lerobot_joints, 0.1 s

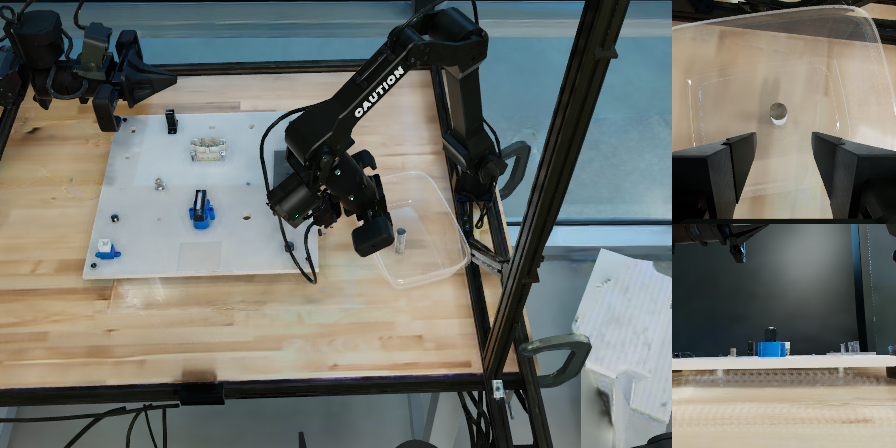R joints 29 104 70 -83 -11 20, 169 132 81, -49 -6 -87, -12 99 0, 42. Camera 274 914 1015, -2 -64 -76, -100 3 0
{"j1.pos": 29.3, "j2.pos": 104.5, "j3.pos": 70.4, "j4.pos": -83.4, "j5.pos": -10.8, "j6.pos": 19.9, "grip.pos": 52}

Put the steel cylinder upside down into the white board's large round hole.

{"j1.pos": 29.4, "j2.pos": 104.5, "j3.pos": 70.5, "j4.pos": -83.4, "j5.pos": -10.8, "j6.pos": 19.9, "grip.pos": 52}
